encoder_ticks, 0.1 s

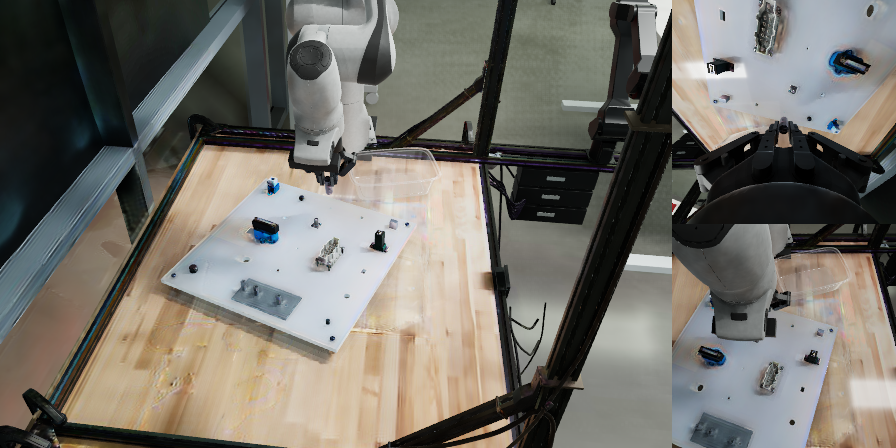R joints 7 -5 -6 -148 1 123 -42, 346 11 143, -35 3 -94, -6 -100 -1, 15. Camera 1344 152 843, -77 -9 -63, -12 99 0
2130,1992,1975,366,2065,3445,1571,15

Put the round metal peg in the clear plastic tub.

2198,1941,2040,295,2065,3374,1562,0
